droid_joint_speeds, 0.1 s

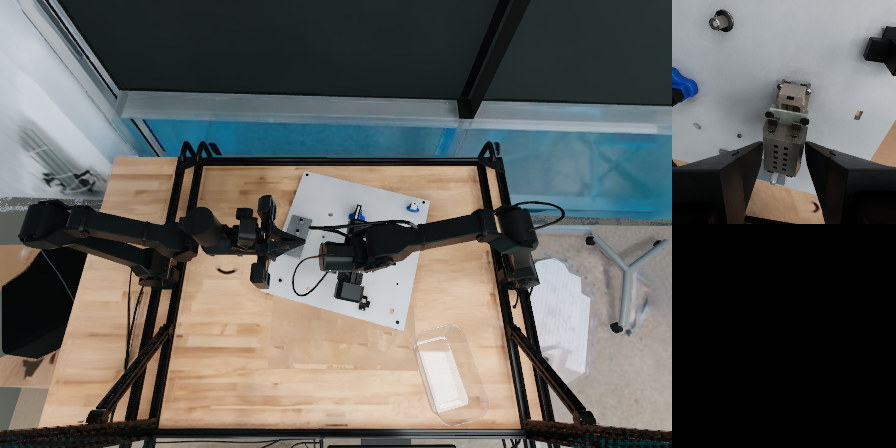R joints 5 115 96 -56 16 12, 441 -8 112, 26 -26 -93, 19 96 -22, 34. Camera 463 309 1023, 1 -42 -91, -100 -1 0

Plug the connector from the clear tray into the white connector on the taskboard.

[-0.03, 0.05, 0.01, 0.04, -0.01, -0.03, 1.00]
